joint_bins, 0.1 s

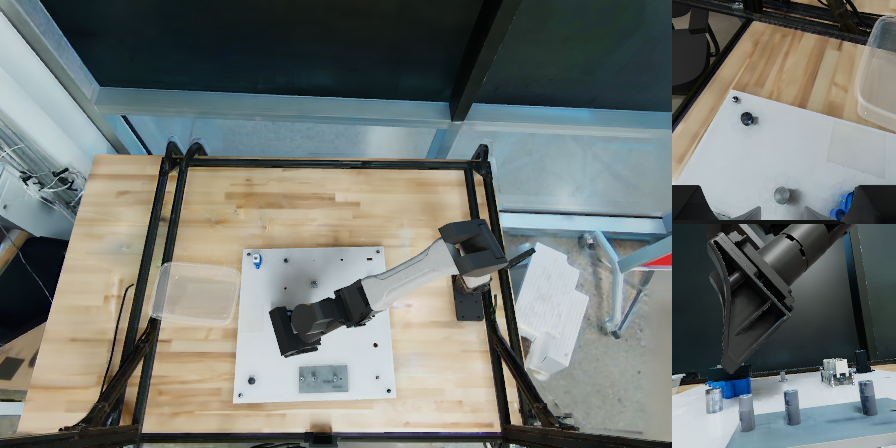R joints 19 107 69 -3 0 0, 456 161 77, 71 25 -66, 33 -94 0, 37. Camera 378 291 1063, -3 -40 -91, -100 0 3

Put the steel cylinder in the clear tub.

128 129 127 130 128 128 113
